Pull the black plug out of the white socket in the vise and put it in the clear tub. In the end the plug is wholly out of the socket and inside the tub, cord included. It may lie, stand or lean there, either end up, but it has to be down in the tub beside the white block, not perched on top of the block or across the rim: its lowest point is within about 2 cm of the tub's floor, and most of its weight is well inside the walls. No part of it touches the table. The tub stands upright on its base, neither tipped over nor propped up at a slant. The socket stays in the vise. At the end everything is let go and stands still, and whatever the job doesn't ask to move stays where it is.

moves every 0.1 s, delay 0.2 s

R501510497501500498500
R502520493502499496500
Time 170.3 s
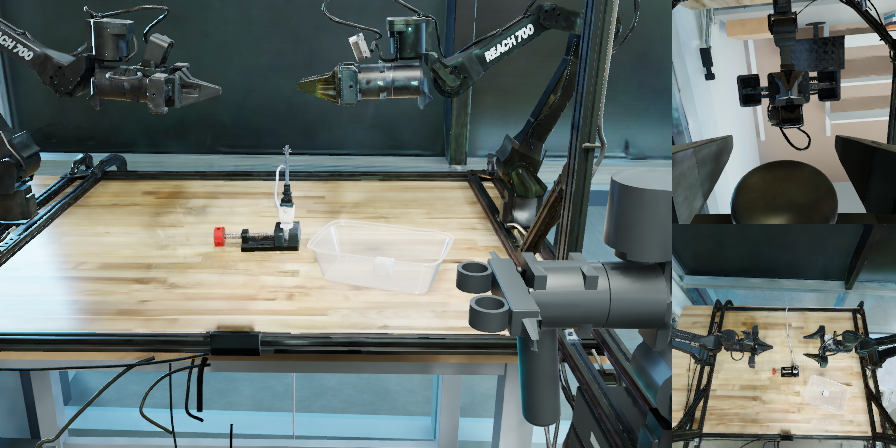C520 R484546552400504502498491400080

R503532489502498493490
R503534488503498492490
R504537488503499492494
R503523492502499495500
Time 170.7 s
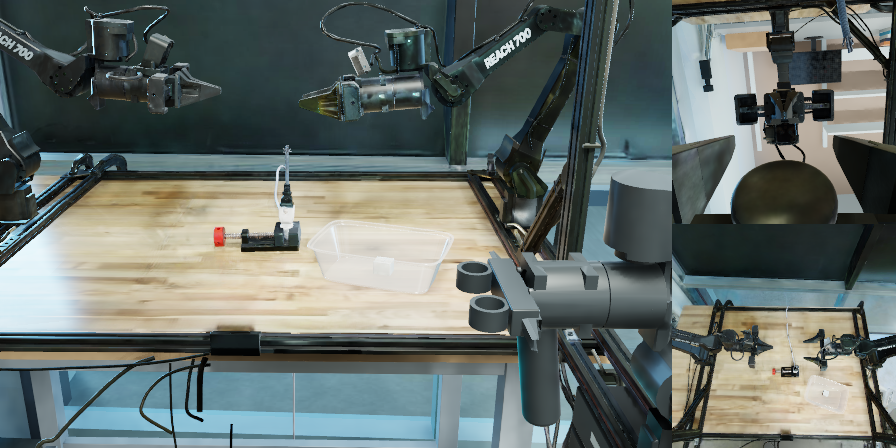C520 R485555550401510501499494400074

R503523492502499495493
R503528490502499494493
R503537488502498493495
R502524493502499495500
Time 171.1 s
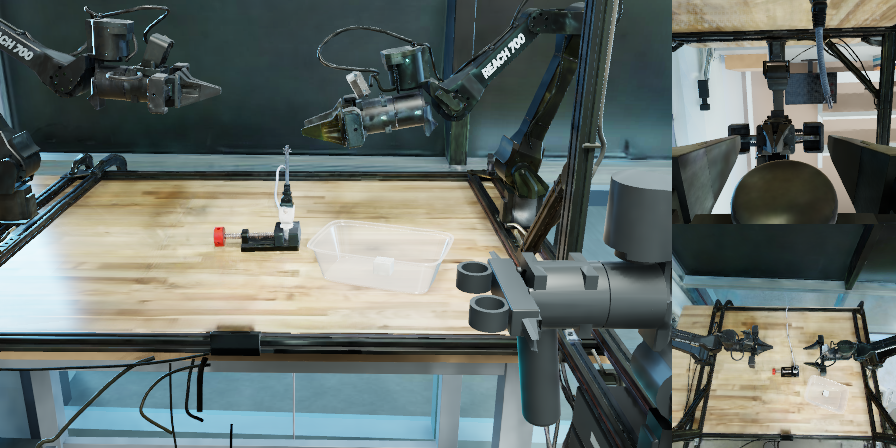C520 R486564547401517500500497400069

R500521493501499497494
R499523492501500498494
R500524491
R499519493
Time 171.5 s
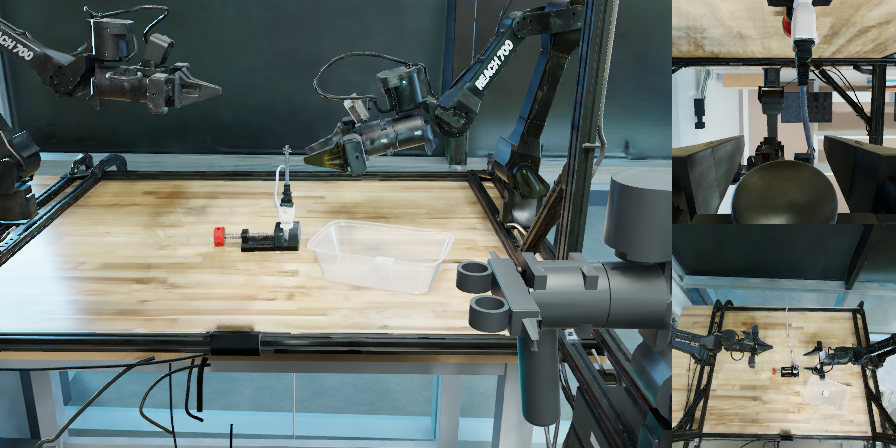C520 R487575543403525499501499400062

R499516495500499499500
R500509497
R500508497
R499508497
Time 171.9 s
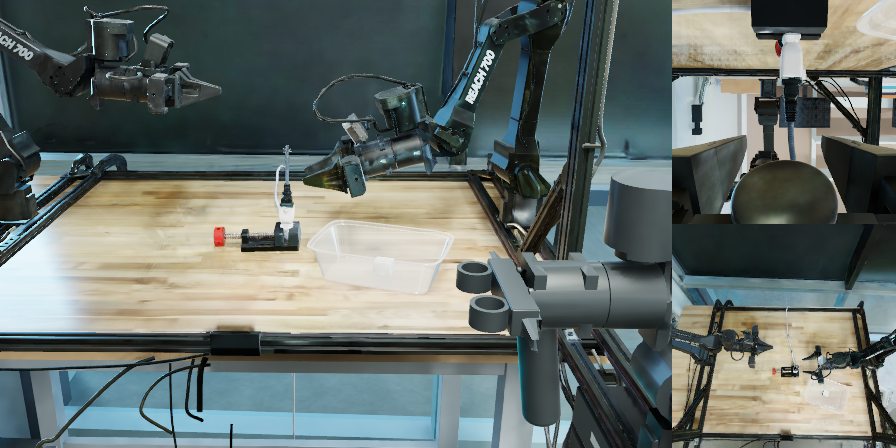C520 R487583540403526499501501400059

R499508497
R500507498
R500506498
R500506498
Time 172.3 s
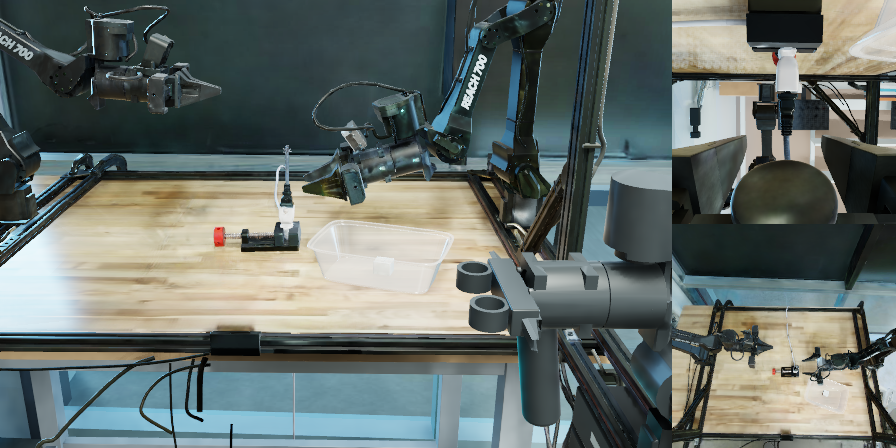C520 R486586539404526499502501400059

R499506498
R500506499
R500503499
hold
